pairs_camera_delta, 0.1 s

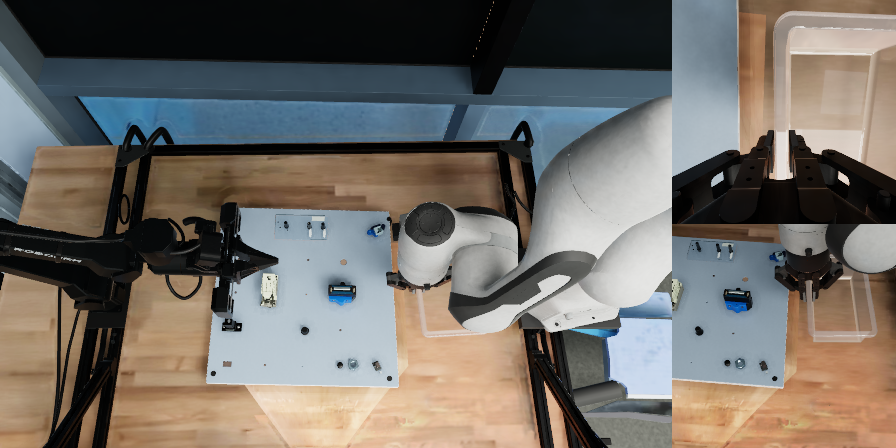R 165 125 1031, 10 38 92, 99 -10 -6, 12. Camera 1080, 1 -39 -92

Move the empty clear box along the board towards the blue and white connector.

position x=+6 y=-31 z=+14 rotation rx=+0.0 ry=+0.5 rz=+0.3 grip=-12
